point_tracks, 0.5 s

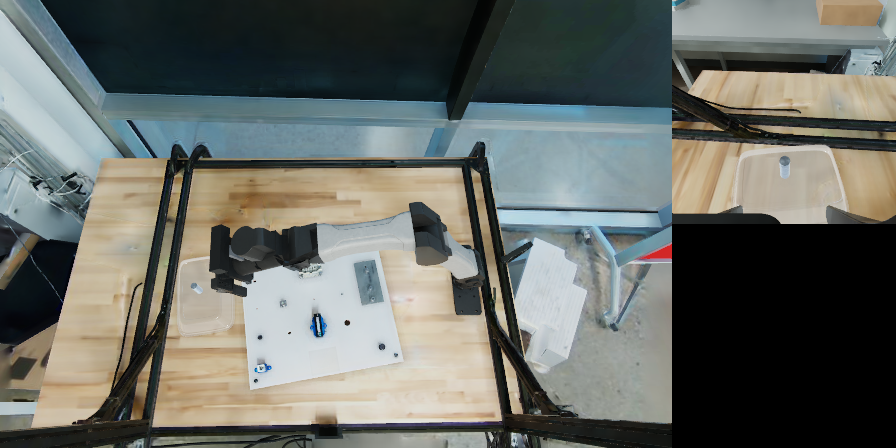R -260 117 912, -89 25 39, -8 -91 40, 72. Camera 1067, 2 -41 -91
0: (265.3, 264.2, 0.865)
1: (221.9, 294.7, 0.893)
2: (223.4, 256.3, 0.930)

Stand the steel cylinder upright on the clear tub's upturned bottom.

done
